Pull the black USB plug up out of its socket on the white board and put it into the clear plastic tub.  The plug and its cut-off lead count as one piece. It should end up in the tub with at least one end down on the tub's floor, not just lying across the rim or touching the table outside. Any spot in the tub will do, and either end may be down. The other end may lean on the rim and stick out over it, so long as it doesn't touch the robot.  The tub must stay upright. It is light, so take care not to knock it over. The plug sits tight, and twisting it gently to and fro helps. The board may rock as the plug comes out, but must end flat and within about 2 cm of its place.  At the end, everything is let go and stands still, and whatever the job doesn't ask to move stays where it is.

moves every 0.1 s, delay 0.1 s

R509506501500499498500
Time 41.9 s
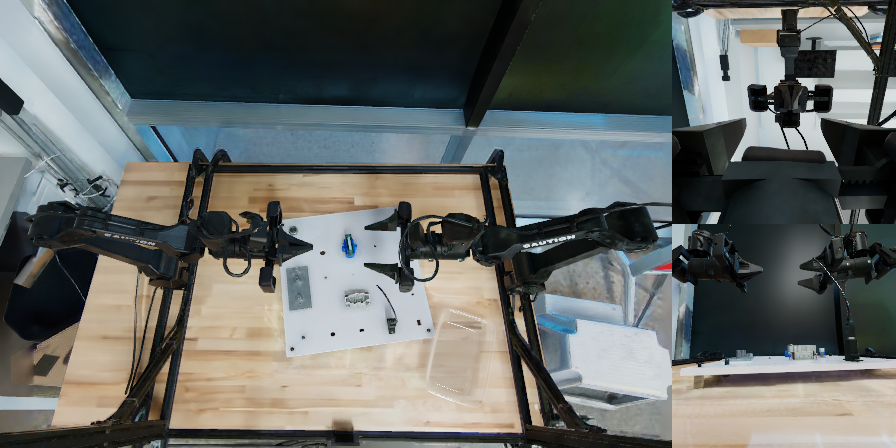C565 R515692326401509505495497400080

R517513501500499497500
R530525497501497494500
R538533491501496491500
R541540480501495490500
R540543473501495489500
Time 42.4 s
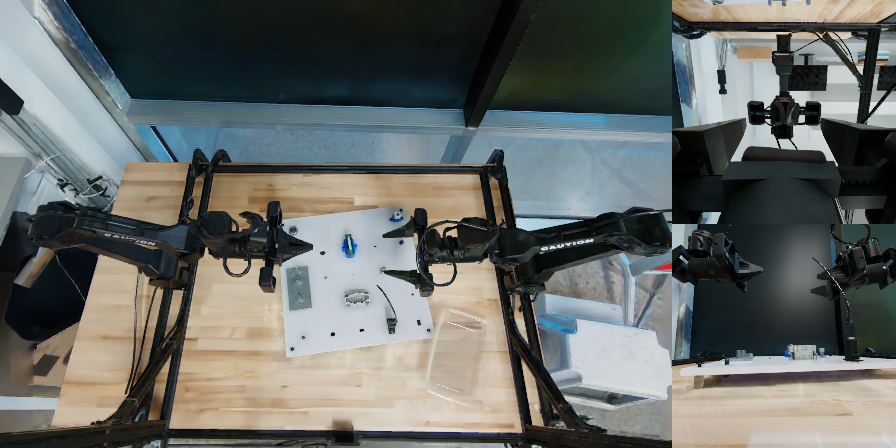C565 R528702323402518500499498400080

R536545467501495489500
R532545463501495489500
R525542462501495490500
R519540463501496491500
R511534470501497492500
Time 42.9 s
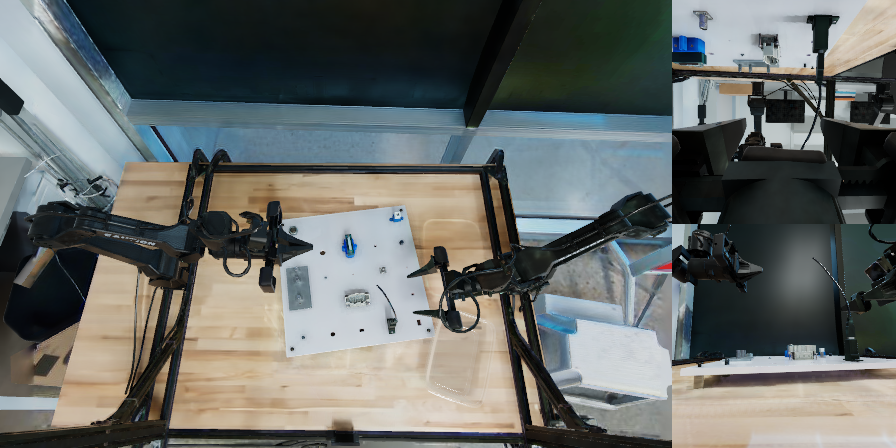C565 R544723305407535492509500400080

R506528476501498494500
R501519486500499496500
R500512492500499498500
R499506498
R500503499
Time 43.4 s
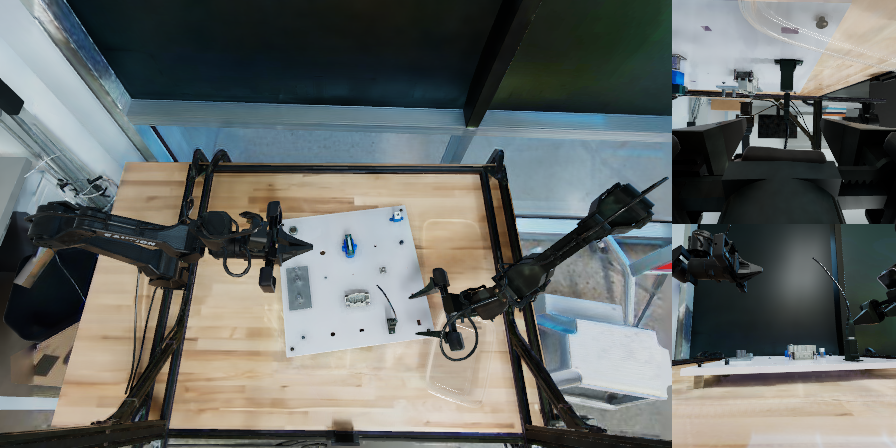C565 R546733297410542490511500401080

hold
hold
hold
R491506498500500500476
R482509497500500500476
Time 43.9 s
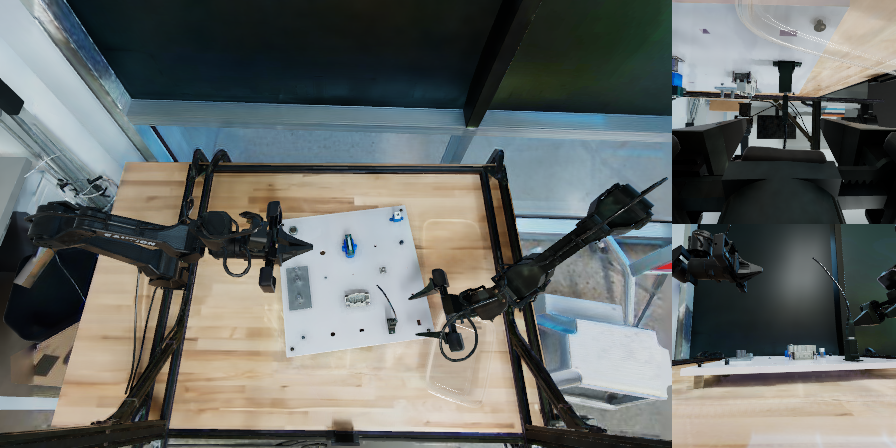C565 R545734297410543490511500401076

R480509497500500500485
R484508498
R488507498
R493503499
R494502499500500500484
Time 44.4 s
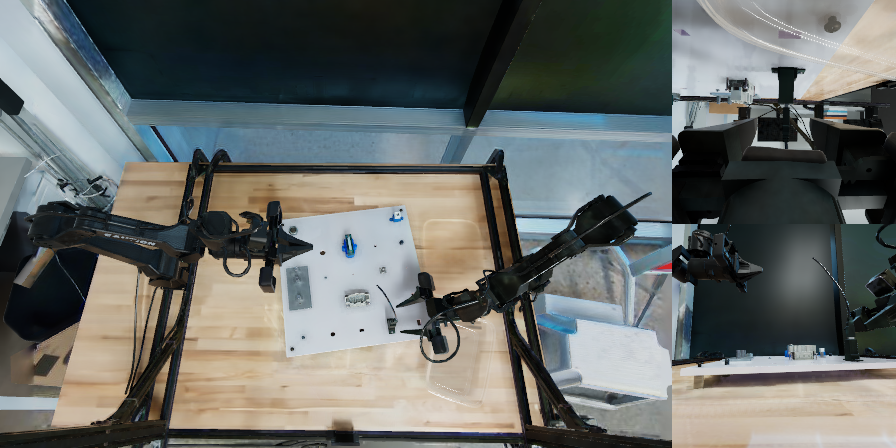C565 R538738296410543490511500401056

R493502499500500500484
R493503499500500500490
R494502498
R495503499
R496502499
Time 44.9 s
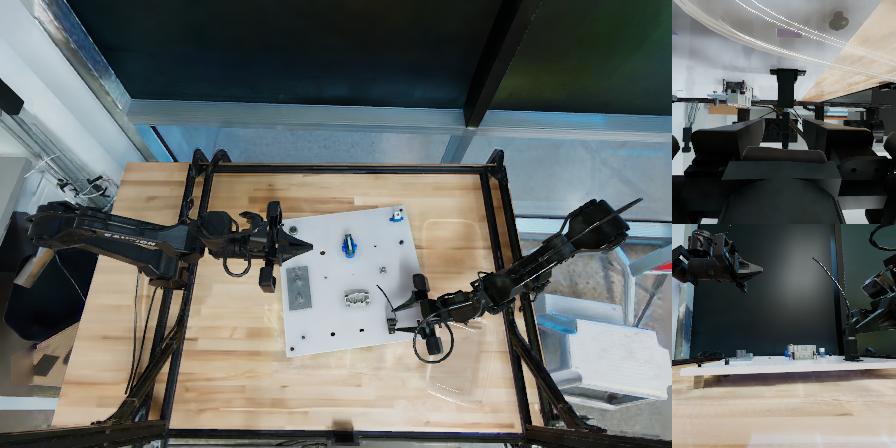C565 R535740296410543490511500401040

R496502500500500500488
R496501500500500500488
R498500500500500500464
R499500499500500500471
R500500499500500500484
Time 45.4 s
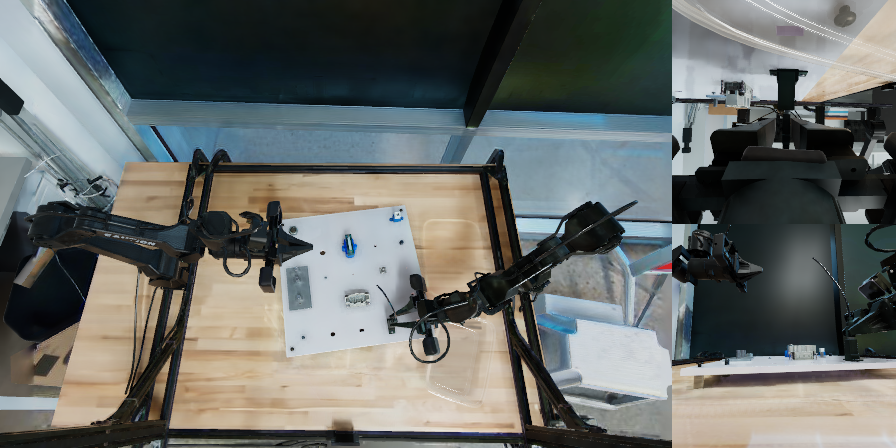C565 R534740295410543490511500401012

R500500500500500500494
R500500501500500500494
R500500500500500500494
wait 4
R499498500500497500494
R498495500500494500494
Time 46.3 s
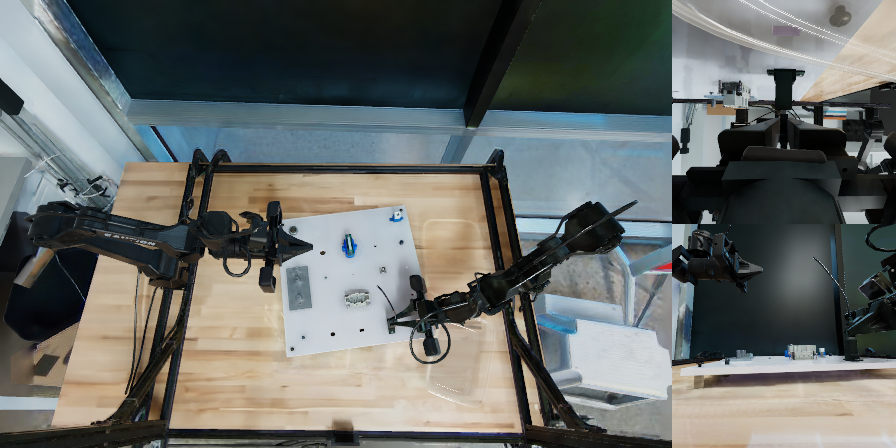C565 R534740295410543489512499401007

R499494500500499500494
R499494500500504501494
R499494500500507501494
R499495500499508501494
R498494499500502501494
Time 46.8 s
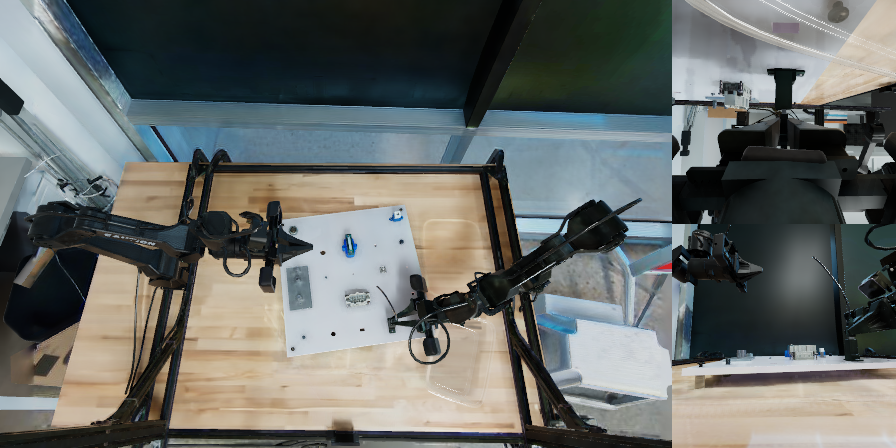C565 R534740295411545492509500400007

R498493499500496502494
R498492499500493502494
R499493499499494502494
R498492498499499502494
R498493499499503501494
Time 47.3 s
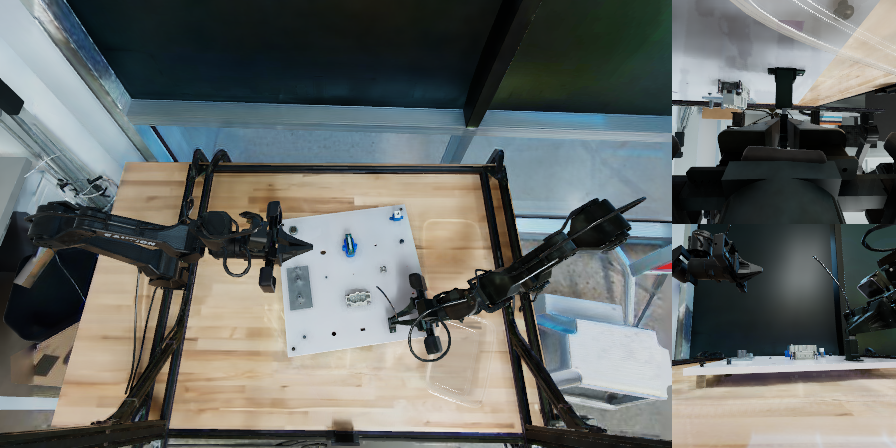C565 R534740296412546488514501401007

R497491499499503502494
R497492499
R497489499
R498487498
R498488498
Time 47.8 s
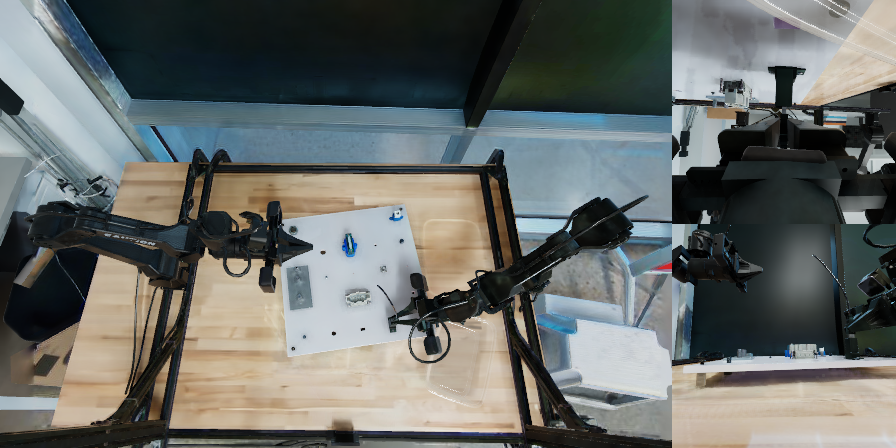C565 R534738296412546490511501401007

R498492499
hold
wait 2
R500500499500500500514
R500500500500500500511
R500501500500500500509
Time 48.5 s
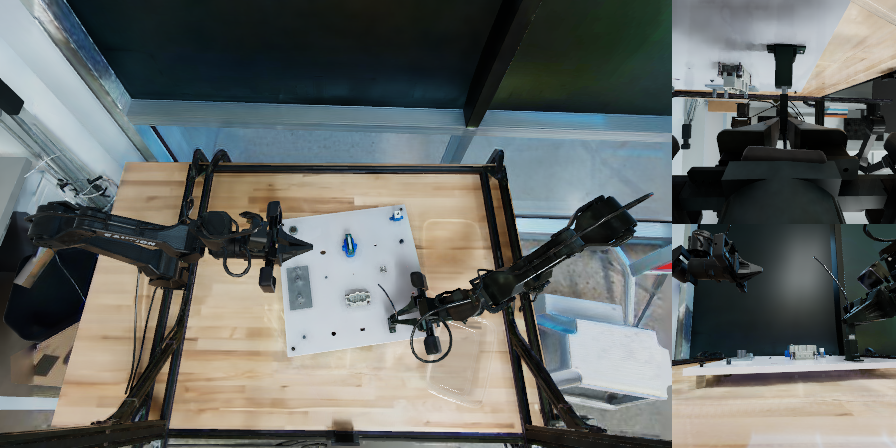C565 R533734295410543490511500401013

hold
hold
hold
R501504500
R501507500
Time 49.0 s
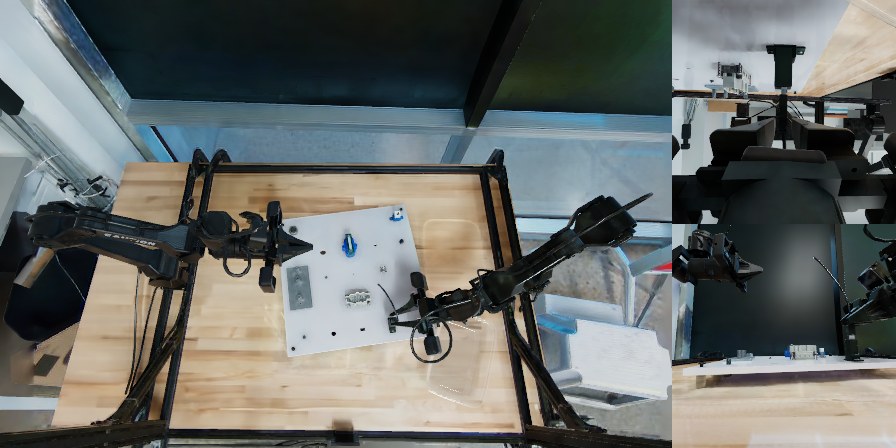C565 R533735295410543490511500401017

R501508501
R501506501
R501506501
R500506501
R500505501
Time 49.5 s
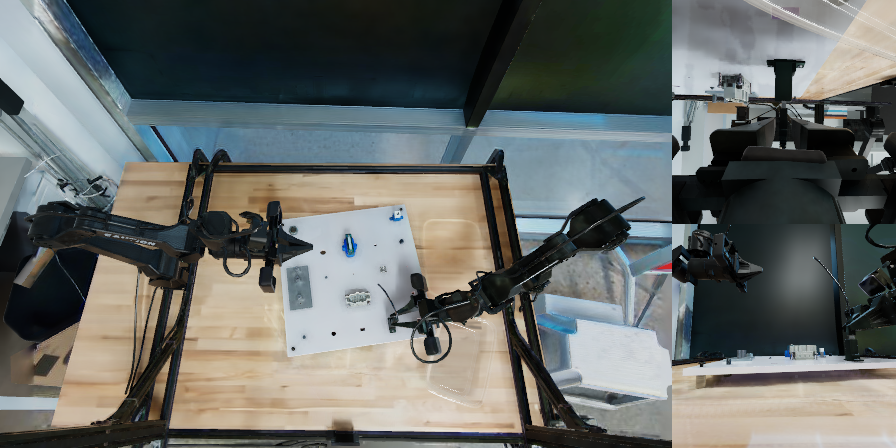C565 R534738295410543490511500401017

R500503500
R500503500
R500502501500500500483
R500501500500500500483
R500500501500500500493
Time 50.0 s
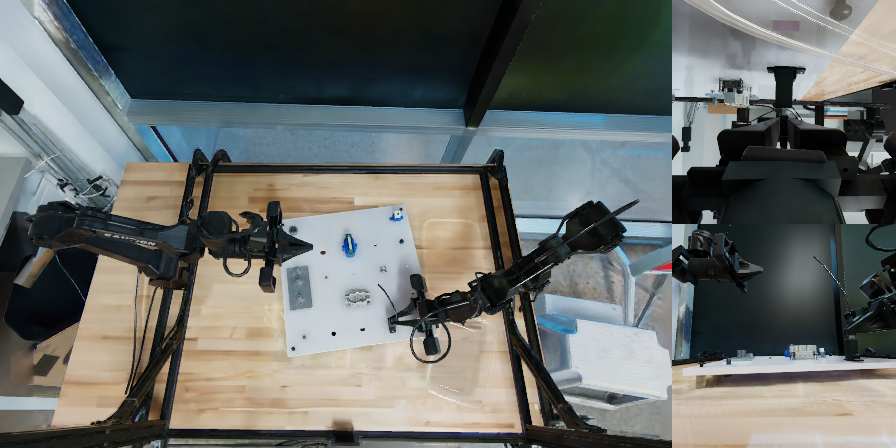C565 R534740295410543490511500401008

R500499500500500500494
R500500500500500500494
hold
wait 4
R500498499500497500494
R499495499500494500494
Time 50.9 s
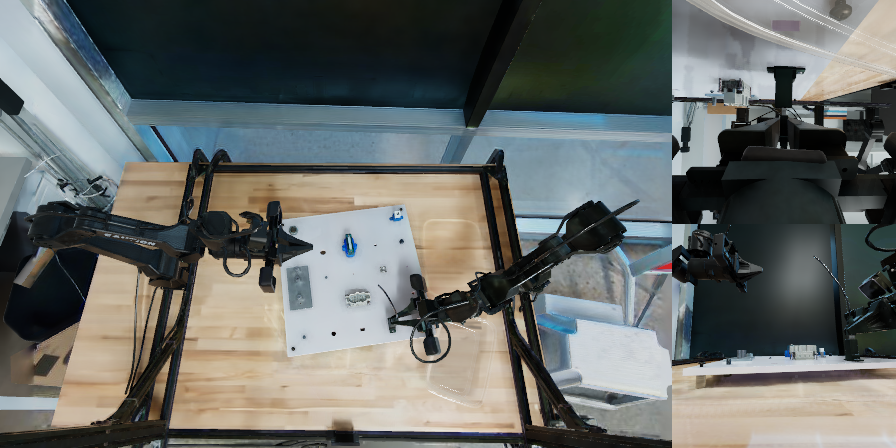C565 R534740295410543490511500401007

R499495500500499500494
R499496500500504500494
R499495500500507501494
R499495500500508501494
R499494500499502501494
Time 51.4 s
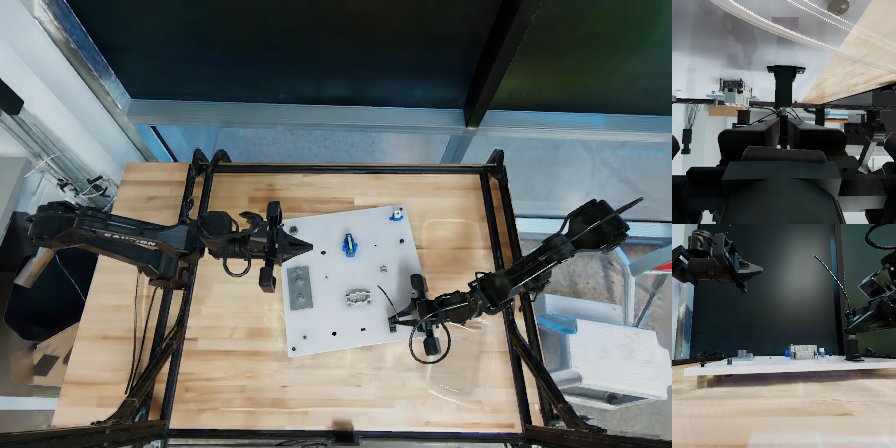C565 R534739296411545492509501400007

R498494500499496501494
R498494499499496501494
R498494499
R498493500
R498491499
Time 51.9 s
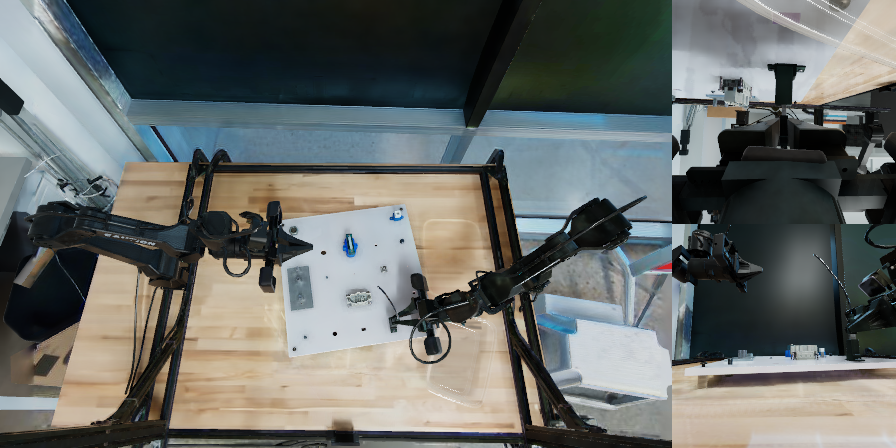C565 R534738296411545490511501401007

R498494499
R499497500
hold
hold
R505496498500504497494
R510492495501508494494
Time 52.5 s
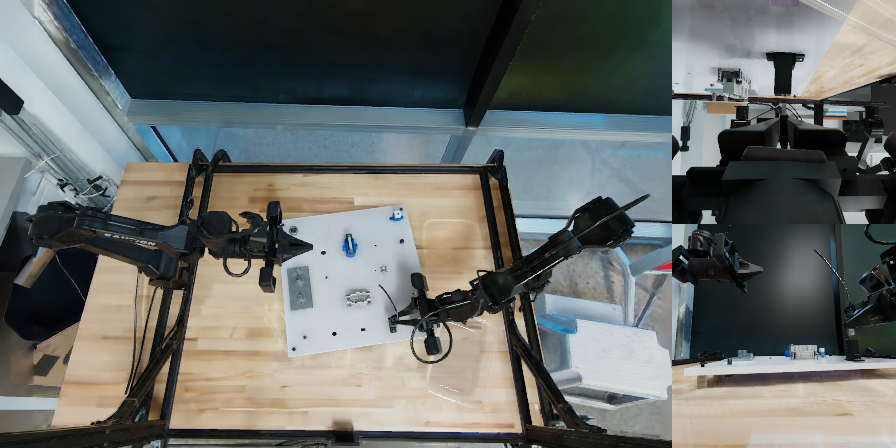C565 R534736295411544491511500401007

R518488489501515489494
R524485485500519485494
R531485482499522483493
R534486482497524483494
R536489478495524483494
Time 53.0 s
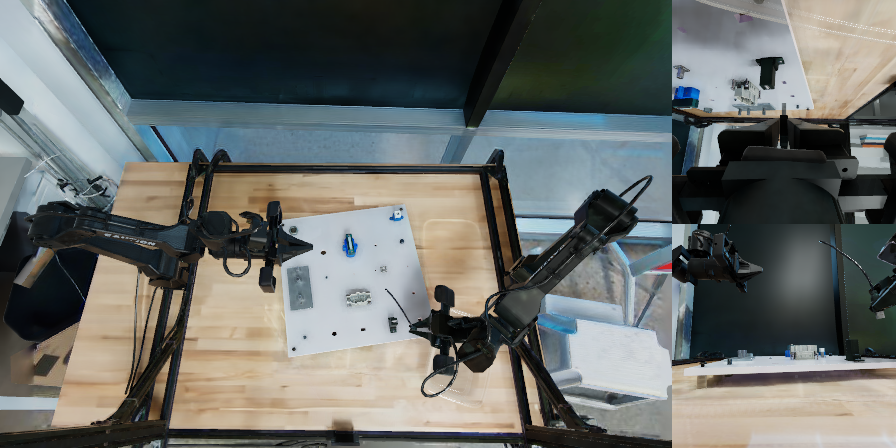C565 R545729288423562515482502402007

R537494478494524483494
R537501477493524483494
R536506477492523483494
R534516478490523484494
R532523480489523485494
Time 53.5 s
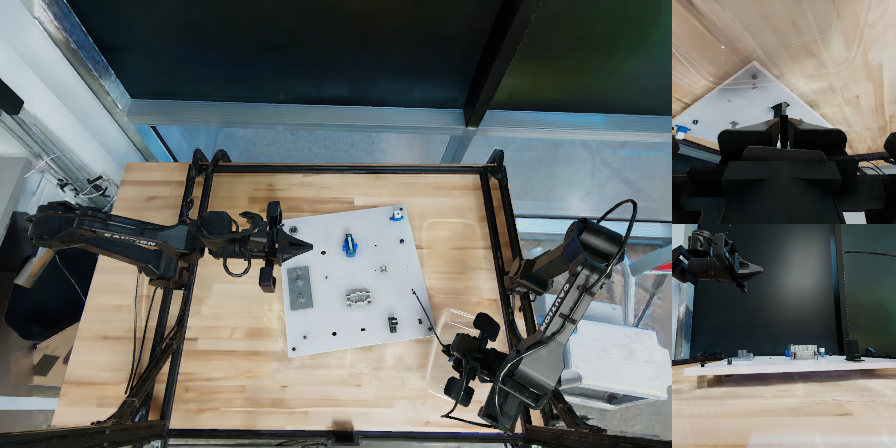C565 R564729276455583533444502417007

R526531484487524486494
R521535487487524487494
R514537490487522489494
R510535493487520490493
R505530496489516493493
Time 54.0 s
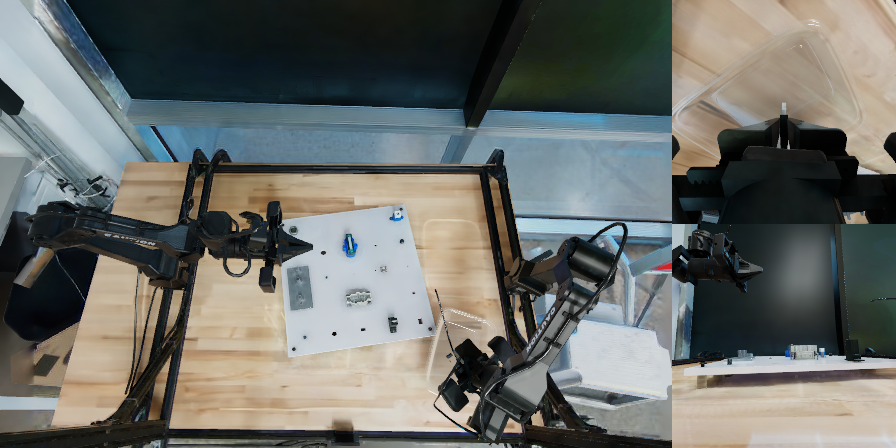C565 R575744269486596526416503445007

R503526497491512495493
R501519499495507497493
R501514499497504498493
R500508500
R501505501
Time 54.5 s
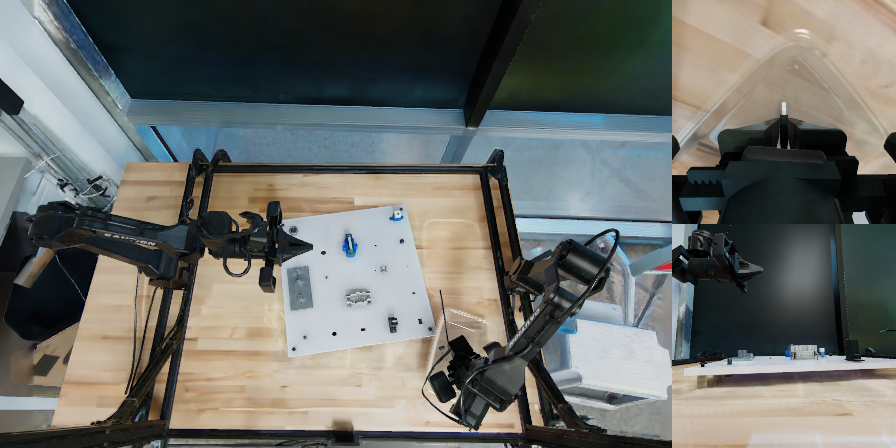C565 R576755268496599516409503459007

R500502500
hold
hold
hold
R500500500500500501521
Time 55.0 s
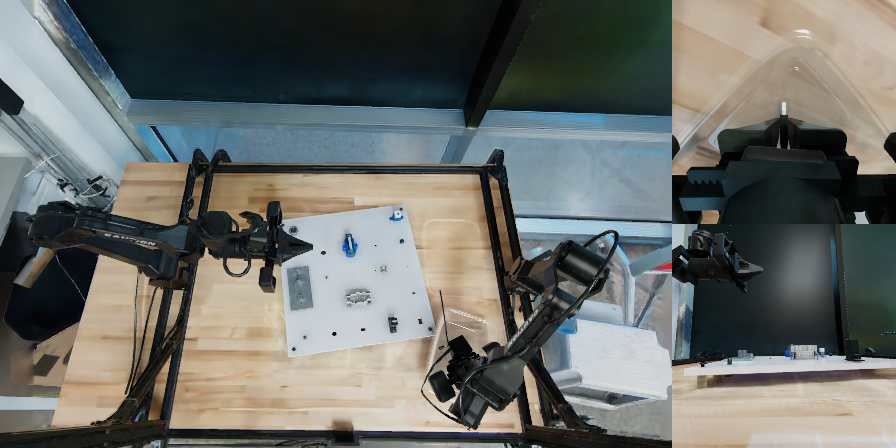C565 R576756268496599516409503459007

R500500500500500501521
R500500500500500500517
hold
hold
hold
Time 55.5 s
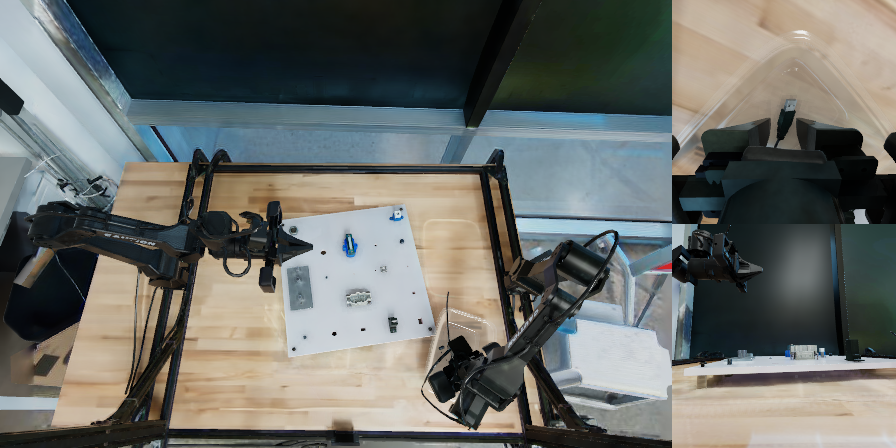C565 R576756268496599516409503459027

hold
R500487500
R500475500
R500458500500500500520
R500447500500500500520
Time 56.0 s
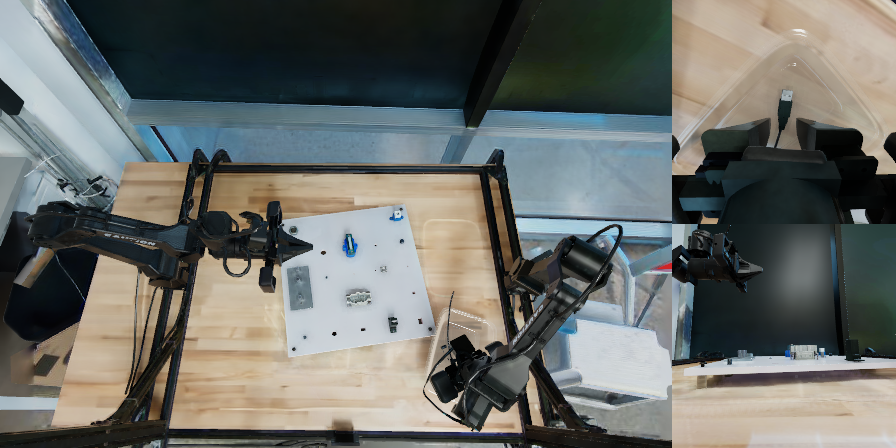C565 R576749267496599516409502459031

R500446500500500500528
R500450501500500500518
R501472500500500500510
R501490500
hold
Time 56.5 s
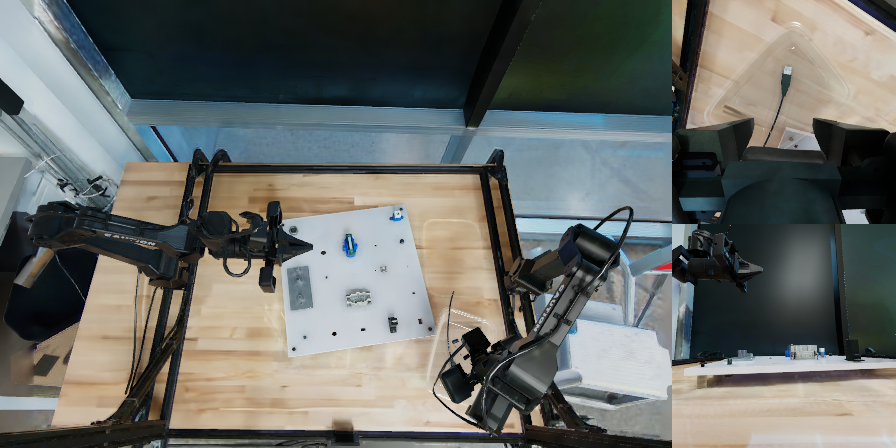C565 R576728267496599516409503459063

hold
hold
hold
hold
hold
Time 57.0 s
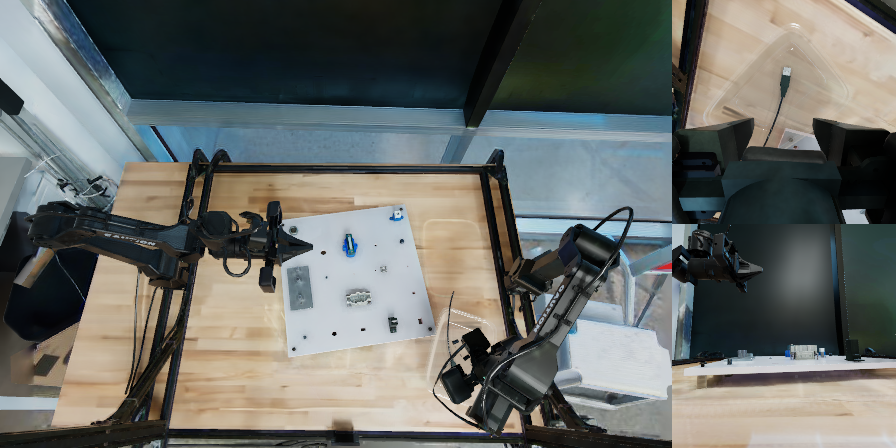C565 R576728267496599516409503459063

hold
hold
hold
hold
hold
